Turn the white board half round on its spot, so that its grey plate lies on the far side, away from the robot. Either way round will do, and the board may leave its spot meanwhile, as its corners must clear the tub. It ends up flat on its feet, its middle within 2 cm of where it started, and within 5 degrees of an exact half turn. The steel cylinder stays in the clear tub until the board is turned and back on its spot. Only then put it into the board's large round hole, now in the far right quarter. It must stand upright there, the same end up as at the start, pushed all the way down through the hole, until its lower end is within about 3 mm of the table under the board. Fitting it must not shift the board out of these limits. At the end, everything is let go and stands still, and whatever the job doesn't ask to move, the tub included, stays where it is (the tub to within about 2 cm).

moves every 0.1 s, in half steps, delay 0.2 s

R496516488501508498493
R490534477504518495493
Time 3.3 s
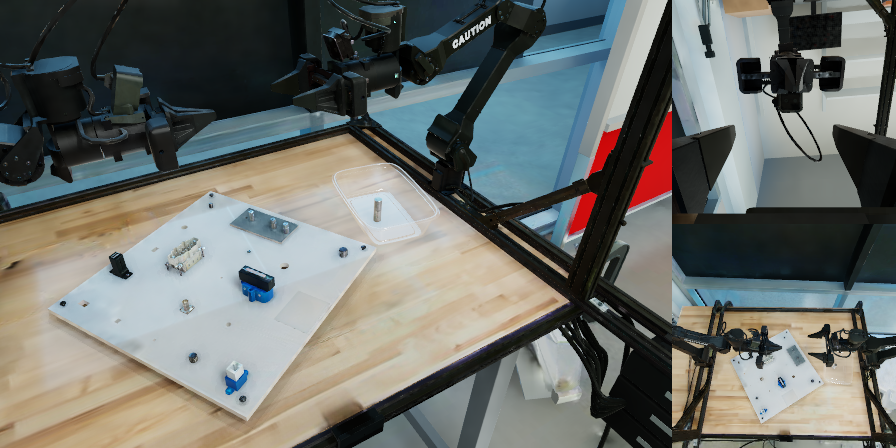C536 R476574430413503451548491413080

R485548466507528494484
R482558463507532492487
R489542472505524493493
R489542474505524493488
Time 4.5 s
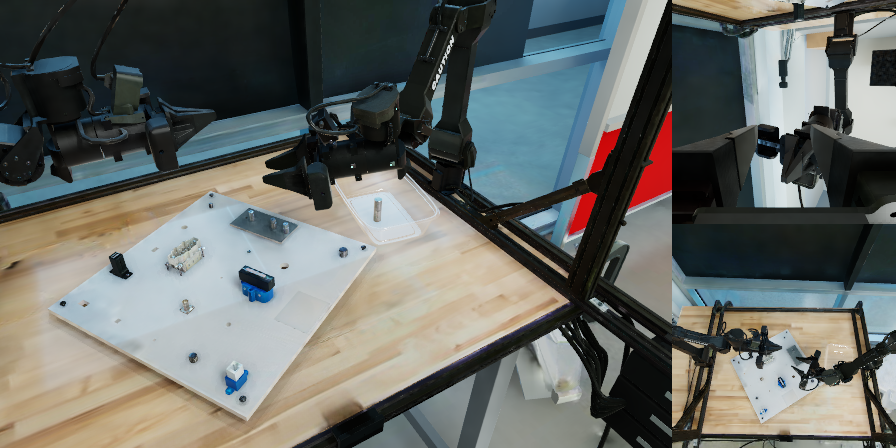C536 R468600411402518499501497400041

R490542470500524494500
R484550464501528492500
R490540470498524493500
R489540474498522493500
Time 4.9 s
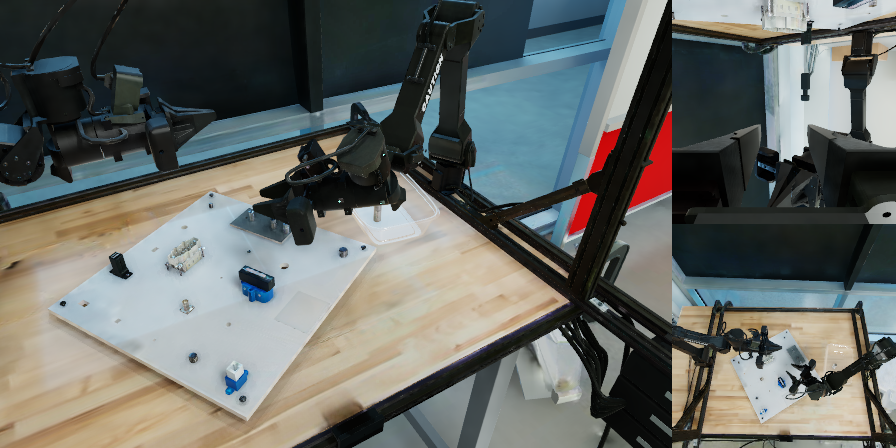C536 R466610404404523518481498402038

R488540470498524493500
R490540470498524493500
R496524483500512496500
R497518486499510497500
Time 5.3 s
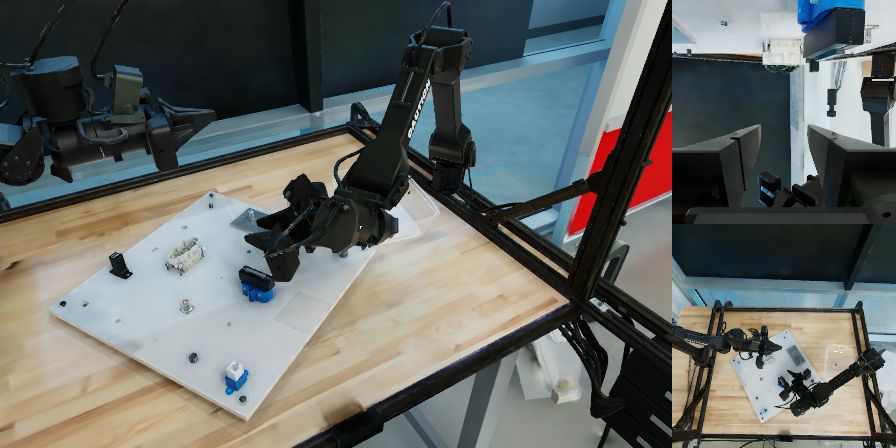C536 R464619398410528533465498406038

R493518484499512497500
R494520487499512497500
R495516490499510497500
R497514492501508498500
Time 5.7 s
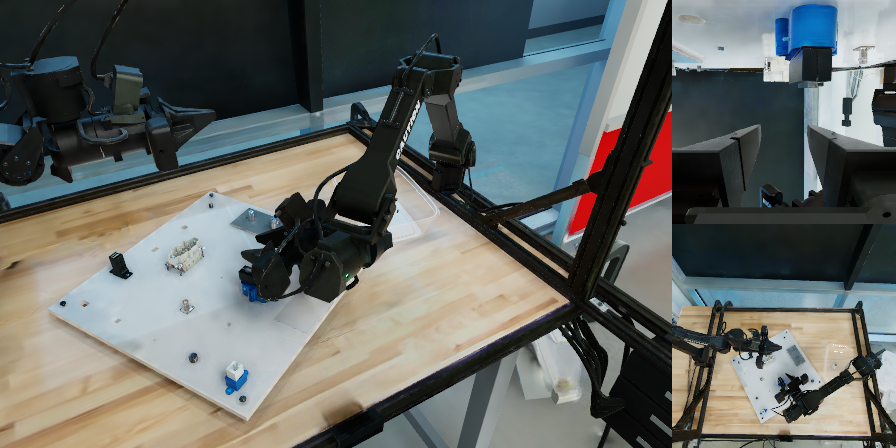C536 R463623396413530540458498409038

R498510493
R498510495501504498500
R496510494499506497500
R498510493499506497500
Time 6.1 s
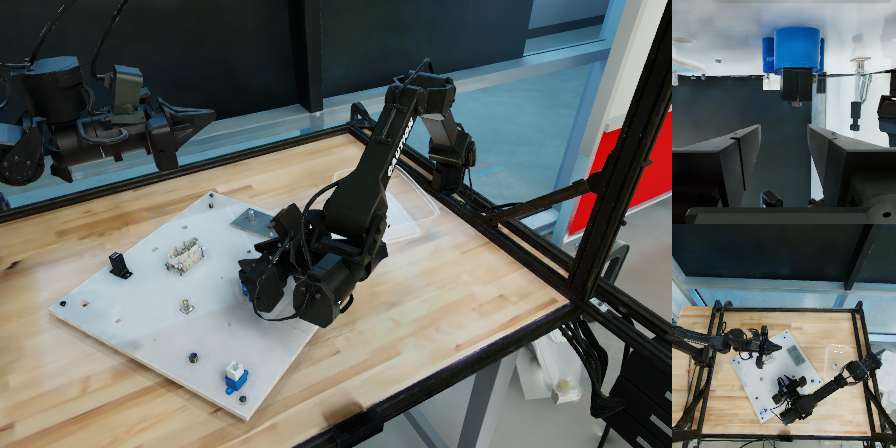C536 R462625394415531543455498411038

R498510495
R499504497
hold
hold
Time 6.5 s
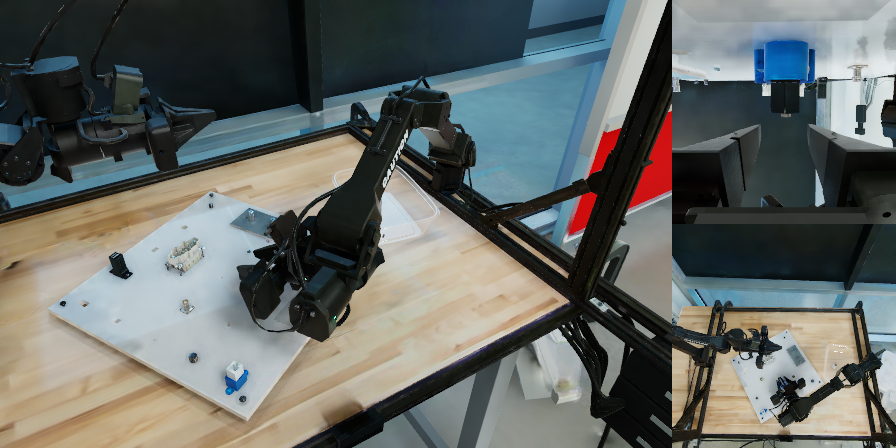C536 R462626393417532545452499412038

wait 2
R494514504
R490526505
R487534506
R488536508
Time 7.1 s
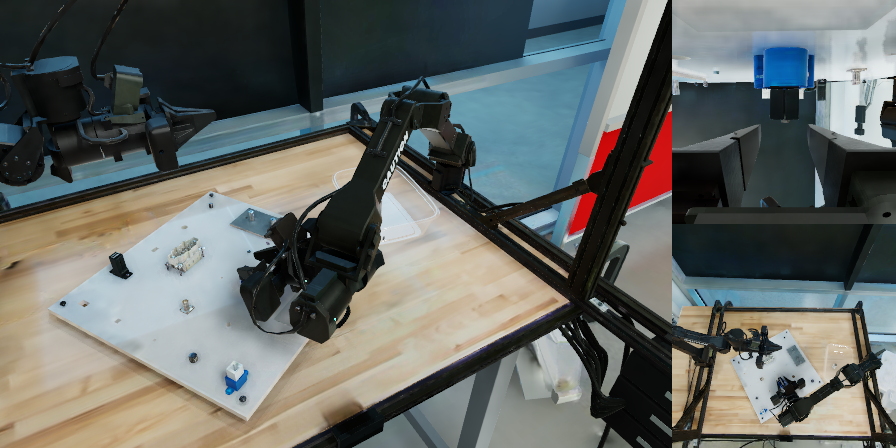C536 R461629394417532545452499412038

R491524505
R495514502
R497506501500500500463
R499504502500502500463
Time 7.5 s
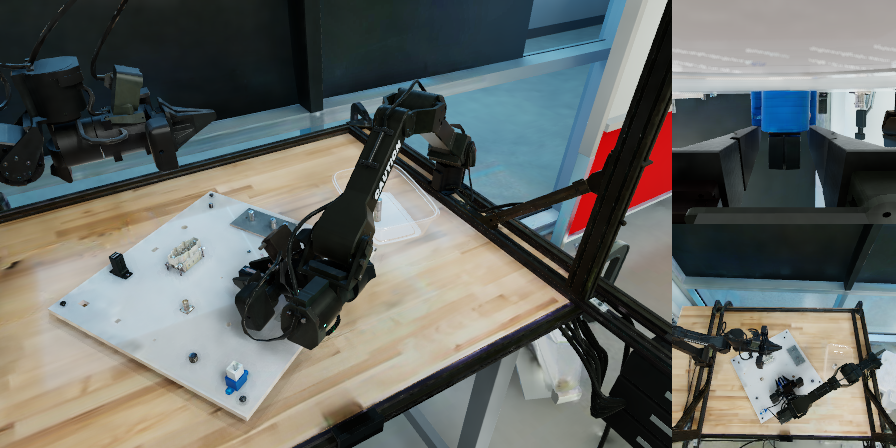C536 R459633395417532545452499412031

R499504502500502500477
R501502498500500500484
R501502498500500500484
R500500500500500500484
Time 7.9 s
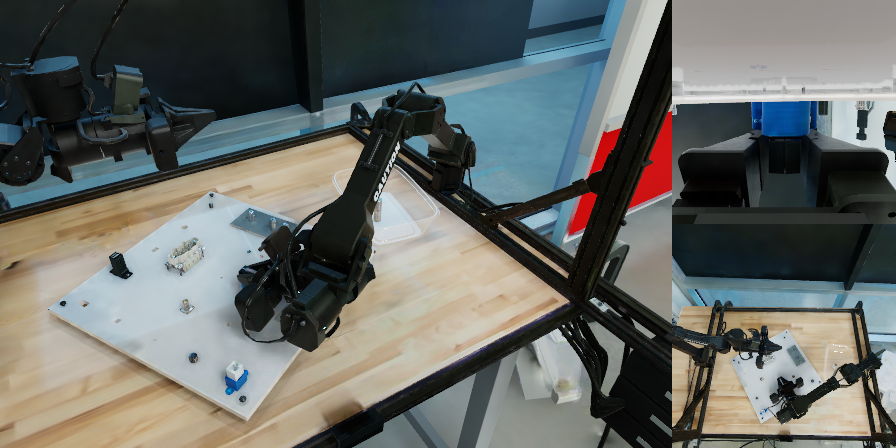C536 R459634395417532545452499412017

R498492499499500502490
R499482497499500504490
R496478499498500506490
R497472497497500507490
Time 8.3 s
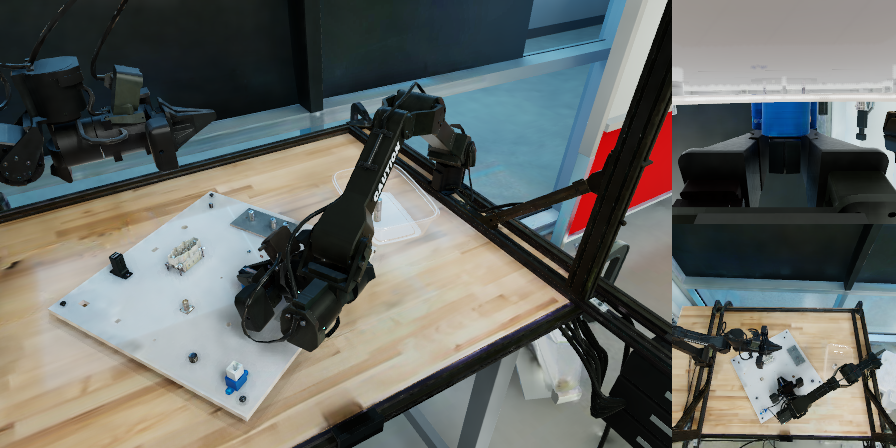C536 R459634395417533545452499412017

R485476505496492505490
R471480514498486506490
R466482517498474506490
R466482521498468506490
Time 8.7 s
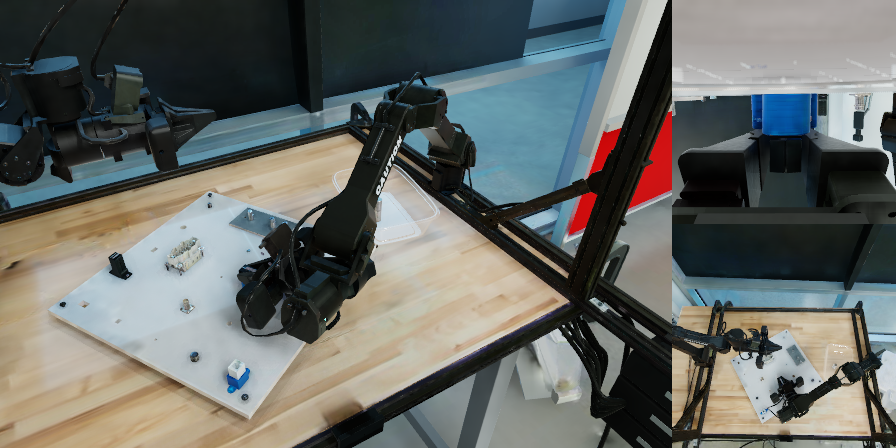C536 R456633396413533538459498409017

R480480518497466507490
R497480512497464507490
R501478509497464507490
R499476508497464507490
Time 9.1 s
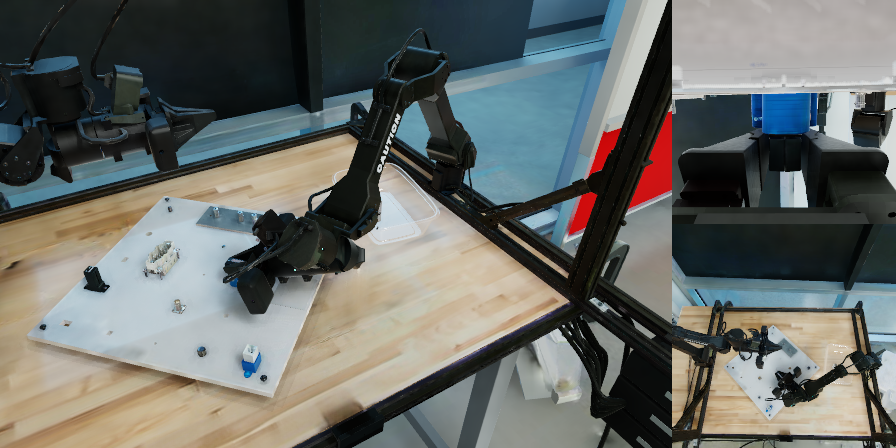C536 R454633400407532518480498402017

R498476510495464507490
R498478510497462507490
R496478509497462507490
R496476509497462507490
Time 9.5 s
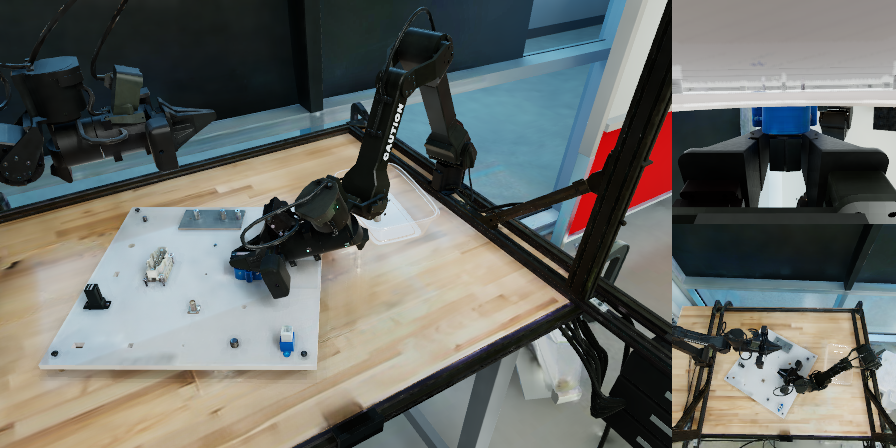C536 R454632403405531493506498400017

R494476509499462508490
R492474510499462508490
R490474509499462508490
R490472509499460508490
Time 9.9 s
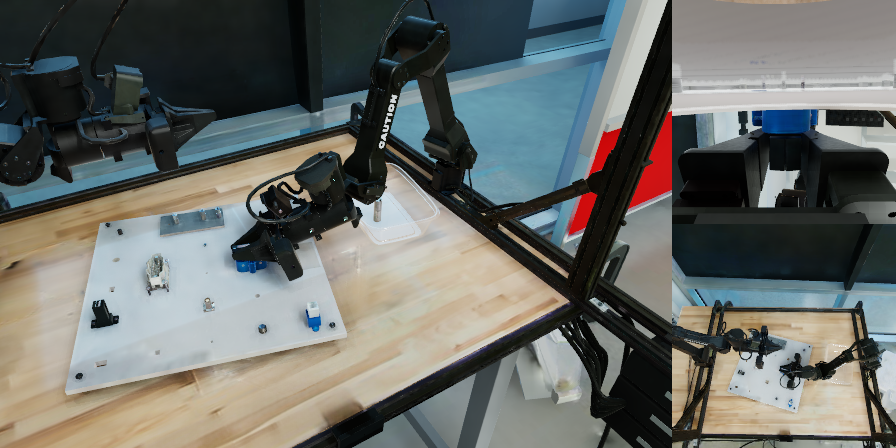C536 R454632406410531469532499405017

R491476507499460508490
R491476507499462508490
R490478509501462509490
R488478508501462509490
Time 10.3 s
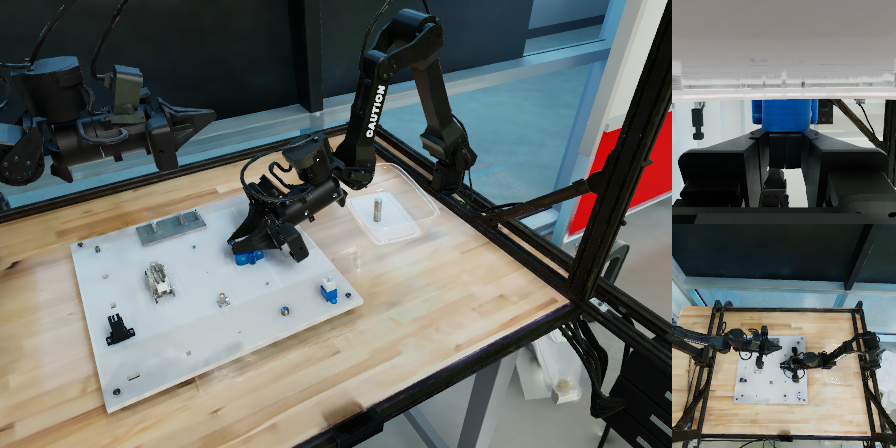C536 R453631409423531444558499419017

R486478508501460509490
R487478506501458509490
R484480507502460507490
R486482508502462507490
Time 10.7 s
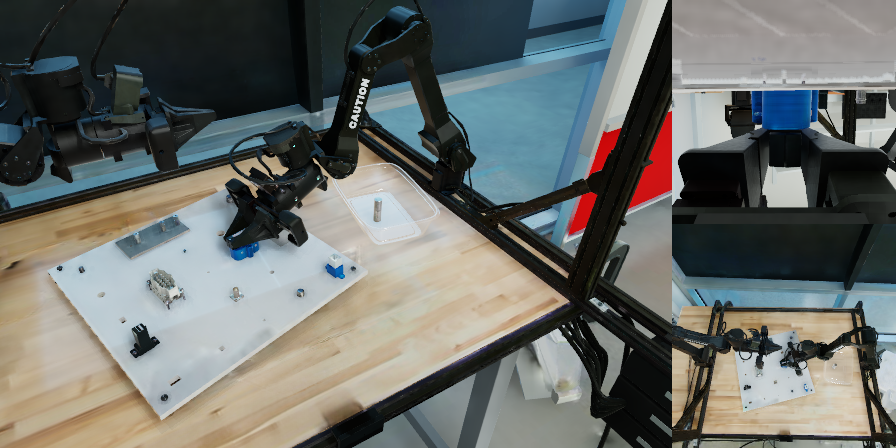C536 R451631412438531428575499434017

R485480505502460507490
R486482503502460507490
R485482505502460507490
R488484504500458506490
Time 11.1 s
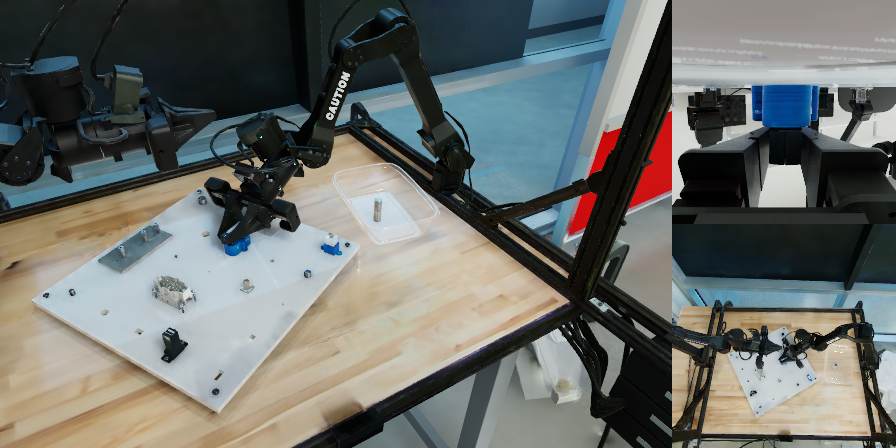C536 R449631414461532413591499459018

R487480501500466506490
R491484501500474504490
R494490498499488504490
R498494499499496502490
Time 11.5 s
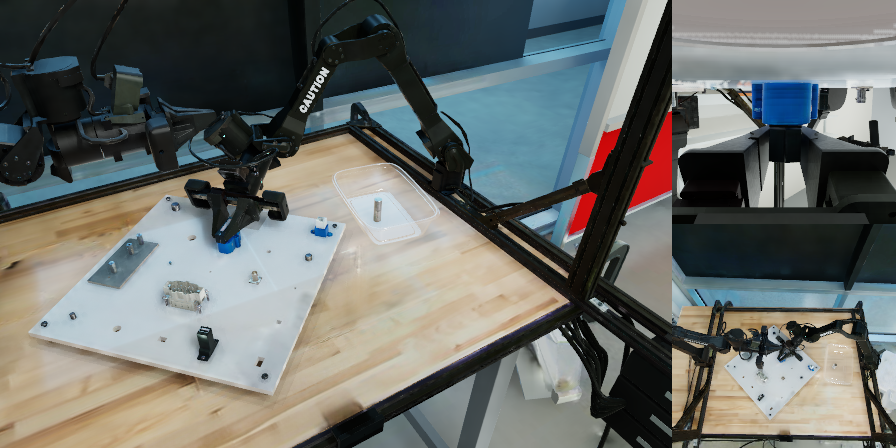C536 R447631415478532408597500477017

R499496497
R499496497499498502490
R500500500
R498500499499500502490
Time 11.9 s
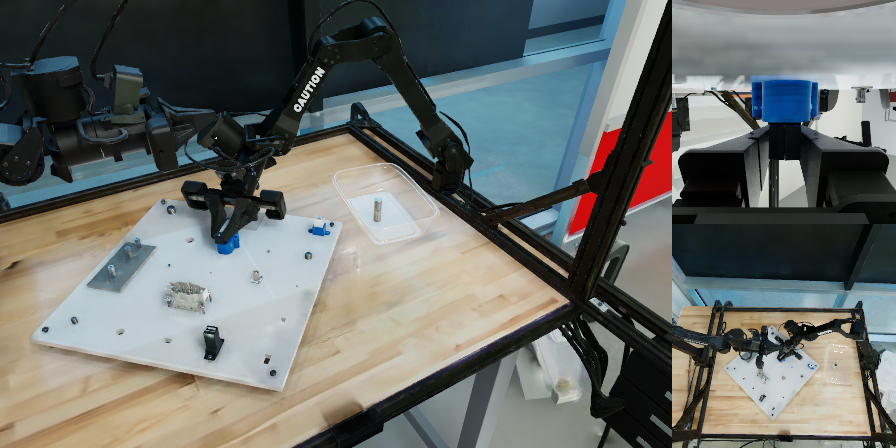C536 R447632415480532407598499478017

R501502496
hold
hold
hold
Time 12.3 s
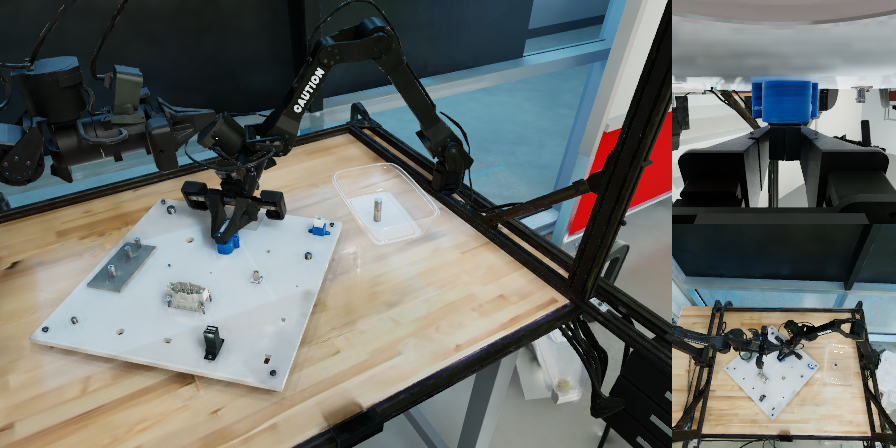C536 R447632415480532407598499478017

hold
R500500500500500500519
R501498498500498500519
R501498498500498500516
hold
R501504503
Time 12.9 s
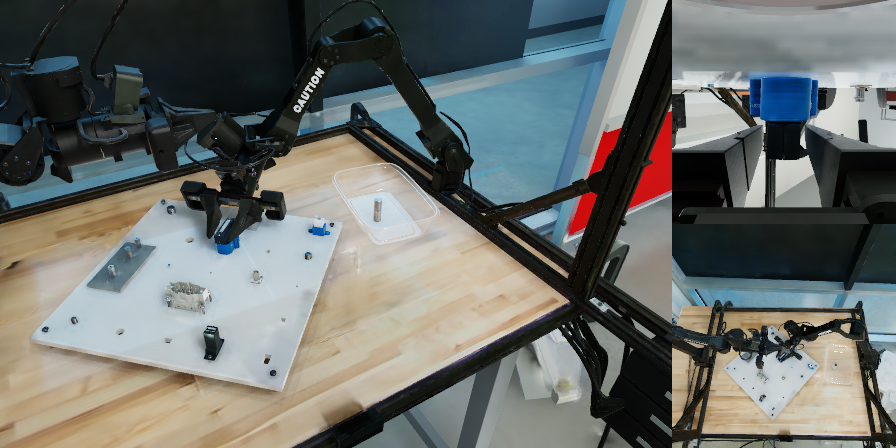C536 R448631414481531407598500480035

R499504502
R499504502
R501480513501502498500
R505454526
R499462513503518497500
R495476491504532495500
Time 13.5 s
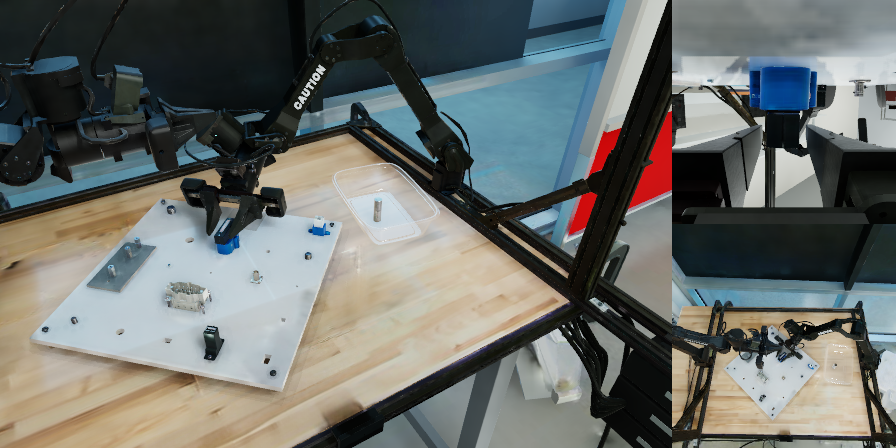C536 R448626417479532407598500478035

R492492477506540491506
R490498477506538491506
R488502476507538494506
R489502474507538494500
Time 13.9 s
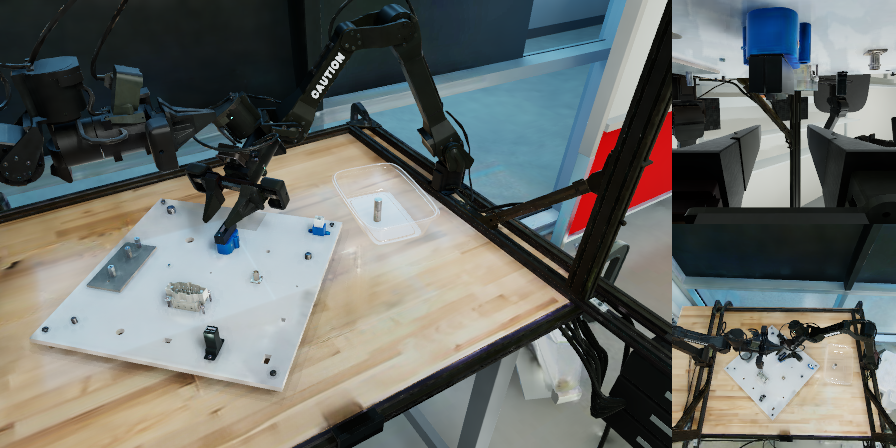C536 R446624413461536415590498457040

R489500474507538494505
R490502477506538491500
R490502477506538491505
R489504479506540491500
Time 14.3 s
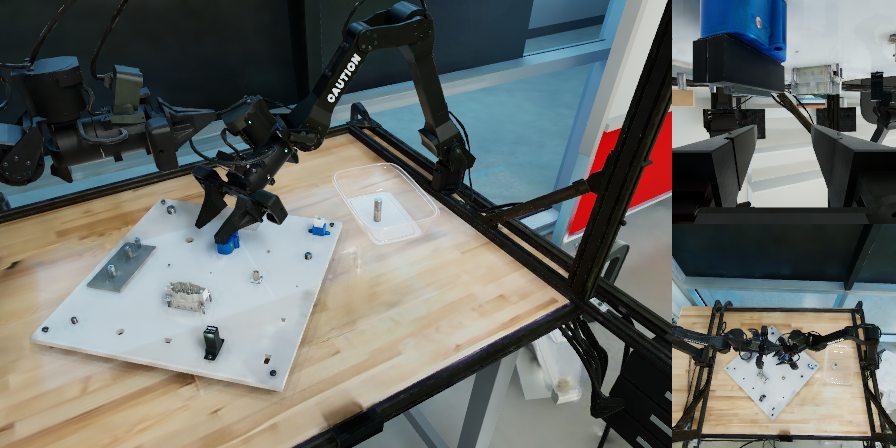C536 R444624407442542430576498436045

R489500479505540493500
R490504477505538493500
R490506477506538491500
R489506479504538491500
